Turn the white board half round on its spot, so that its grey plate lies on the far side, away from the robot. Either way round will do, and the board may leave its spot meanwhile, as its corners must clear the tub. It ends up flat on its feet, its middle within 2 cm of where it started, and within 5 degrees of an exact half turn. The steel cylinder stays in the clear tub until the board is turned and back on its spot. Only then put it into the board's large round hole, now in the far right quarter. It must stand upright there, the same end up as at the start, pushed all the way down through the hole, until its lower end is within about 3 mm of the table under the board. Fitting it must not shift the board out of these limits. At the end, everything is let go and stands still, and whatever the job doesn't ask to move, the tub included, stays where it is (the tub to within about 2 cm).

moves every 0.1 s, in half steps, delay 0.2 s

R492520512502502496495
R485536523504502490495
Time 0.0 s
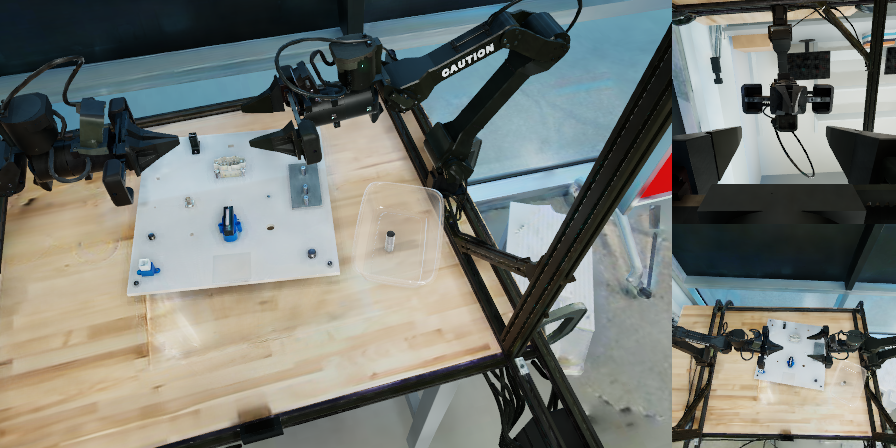C553 R464652409404506472527495404080

R479554531507502486488
R477560535509504484491
R479552531508504488494
R481550529506504488491
R477556533507504486492
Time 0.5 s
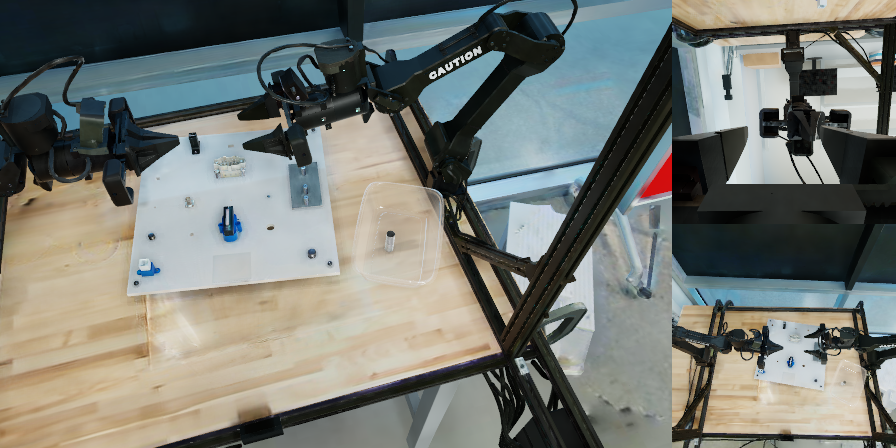C553 R460664417404517477523497403068

R481552531507502486495
R481554529505502486494
R477556533505504486494
R479550531504504488500
R479548531504502488500
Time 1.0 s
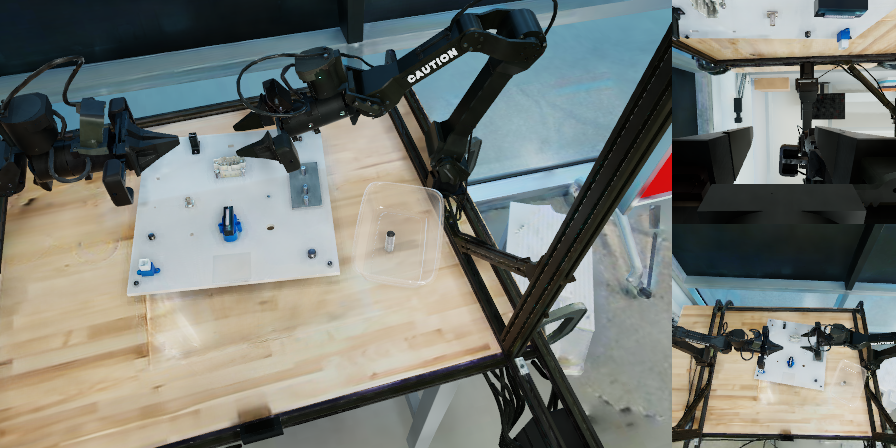C553 R455678425406530481520499402056

R477556533505504484500
R479550531503504486500
R479550531503504486500
R479552533503504486500
R481550529502502488500
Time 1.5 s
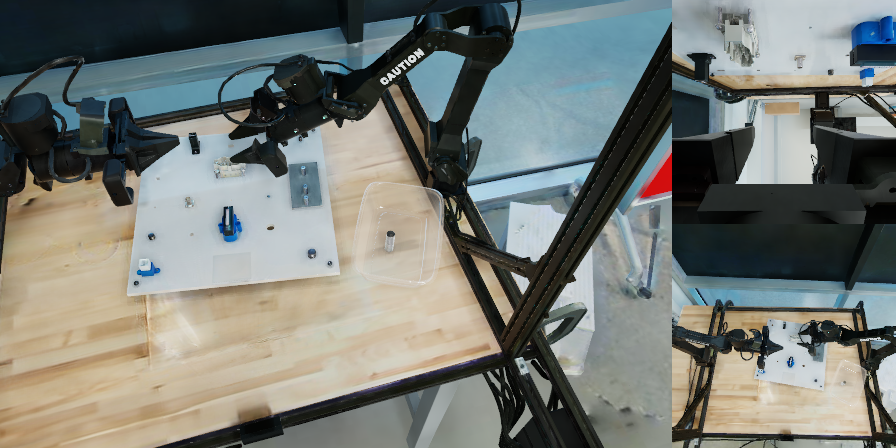C553 R449691433410541485516500401055

R487526518500502494500
R491522514500502494500
R490524512500502492500
R489524516502502494500
R492518512502500496500
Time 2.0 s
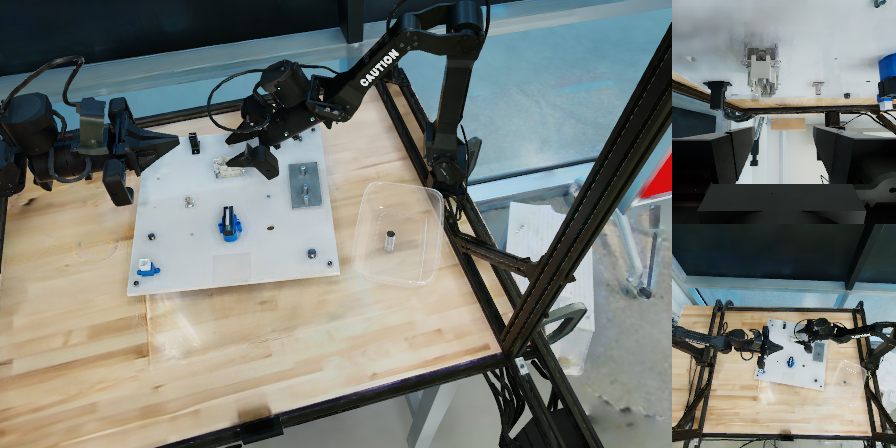C553 R446700439413549488514500401055

R494514510
R494514506500500496500
R494510506
R496510504500500496500
R496510506
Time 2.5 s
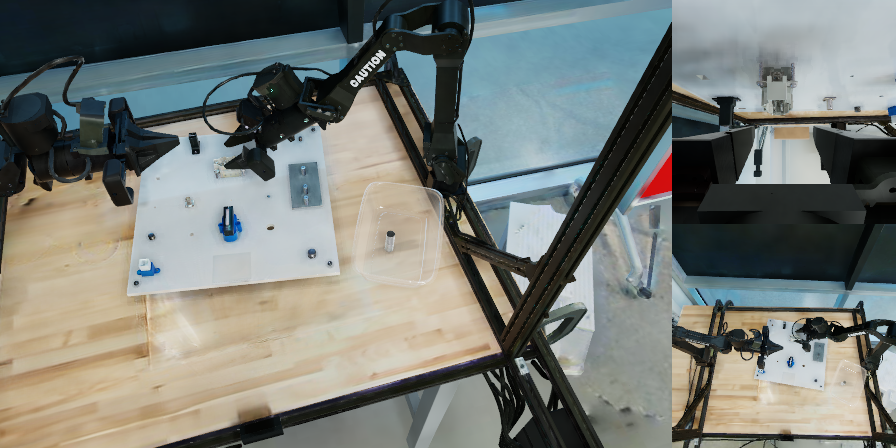C553 R445704441415552488513500401055

R496510504500500498500
R496506502
hold
hold
hold
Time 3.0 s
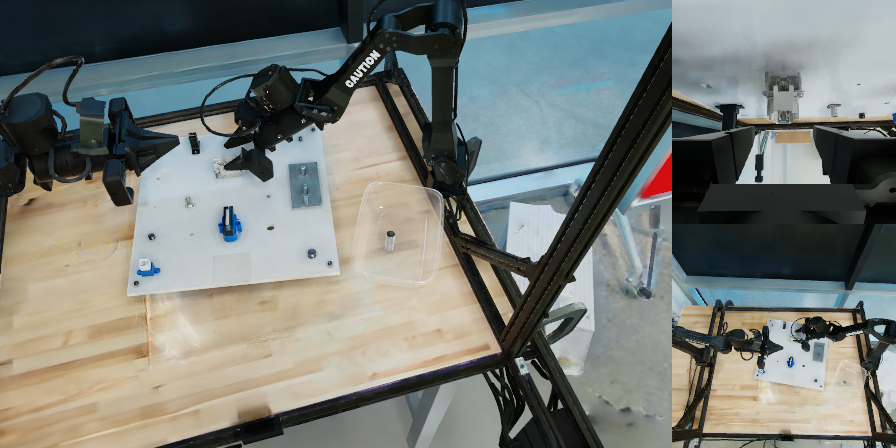C553 R444706442416553489513500401055

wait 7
R494514498
R488534498
R484540497
R484538495
R488526502
R494516500
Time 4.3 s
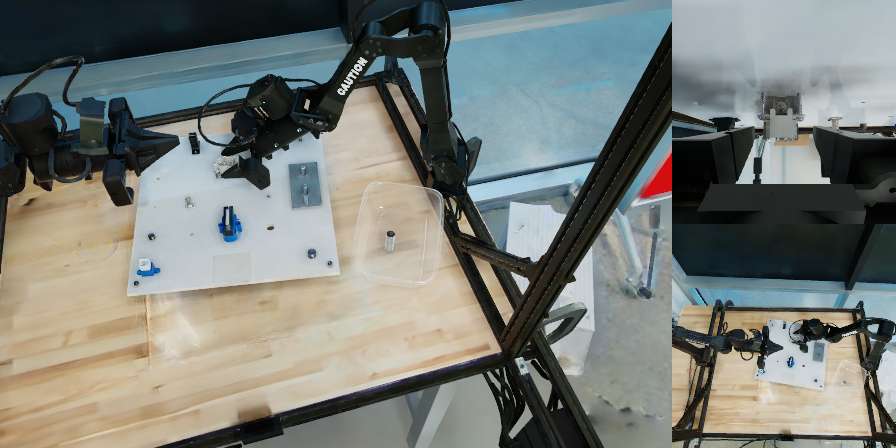C553 R441713442416553488514500401055

R496506500500500500460
R500502502500502500460
R500498500500500500460
R500500500500500500471
R500498500500500500471
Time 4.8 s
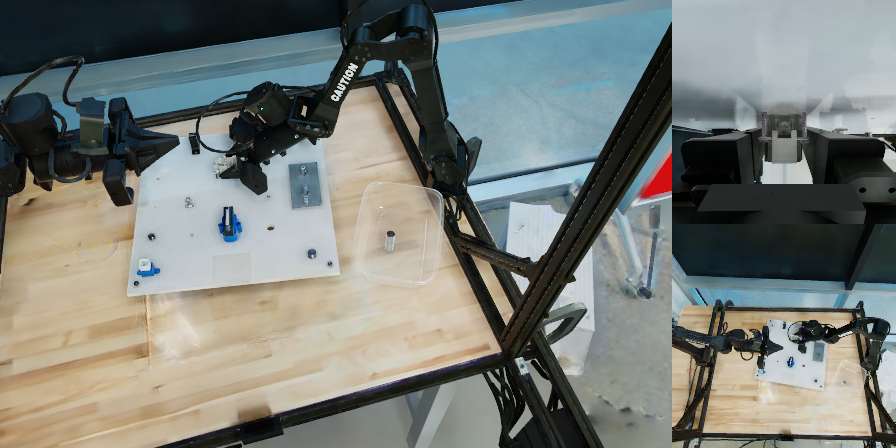C553 R440715442416553489513501401031

R500500500500500500471
R494486500500500504490
R490476500500500508490
R490472502502500510490
R490470502502500510490
R484472495502492508490
R478478493502484506490
R469476485502474506490
R465480477502464506490
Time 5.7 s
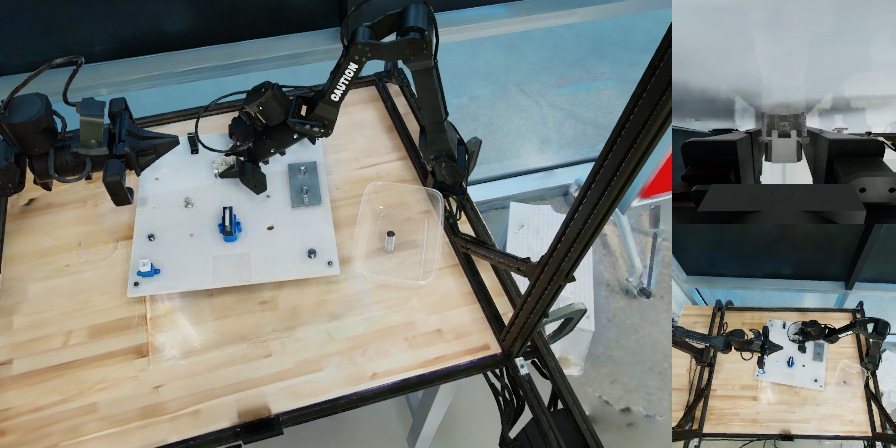C553 R439714441416552486517501401031

R459478472504460506490
R457478470504462506490
R459482466504462504490
R459480468502462506490
R461480468502462506490
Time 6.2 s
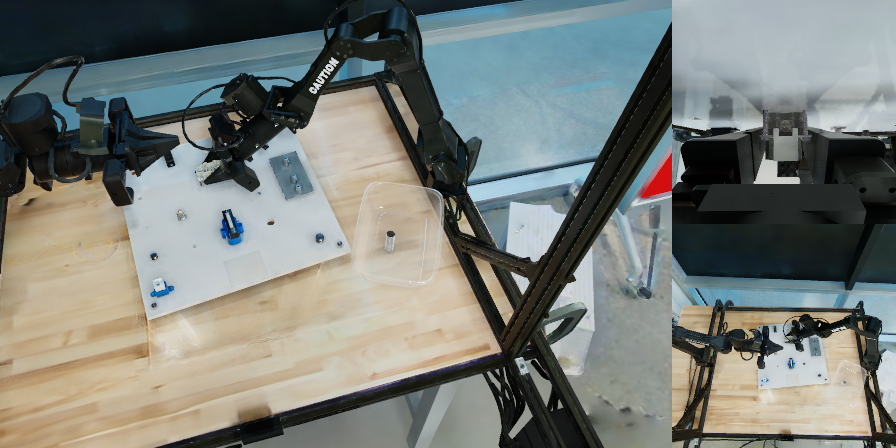C553 R431714435424553462545501411031

R467480469502462504490
R471478473502462504490
R475478473502460506490
R481480475502460506490
R485480473502460504490
